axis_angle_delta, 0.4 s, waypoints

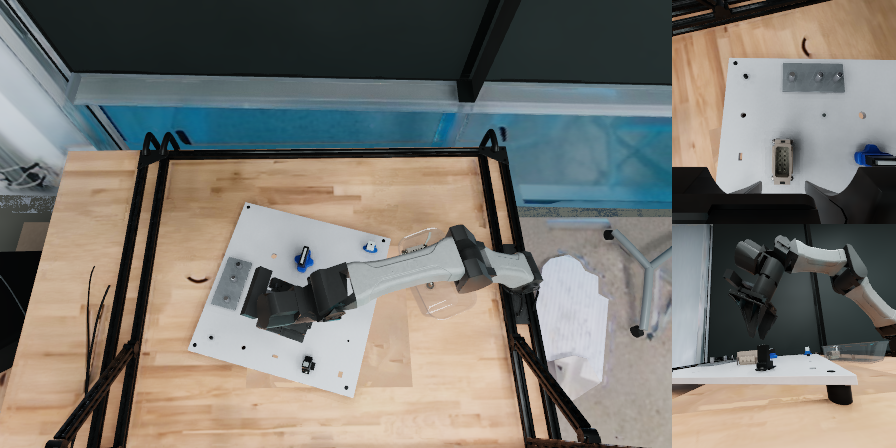R 525 104 106, 49 -13 -86, -25 -97 0, 51. Camera 447 301 1057, -1 -40 -92, -100 1 1

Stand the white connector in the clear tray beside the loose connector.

position: 2.0 -0.2 -4.6; rotation: -0.40 0.91 -0.05 0.8; gripper: 5.1
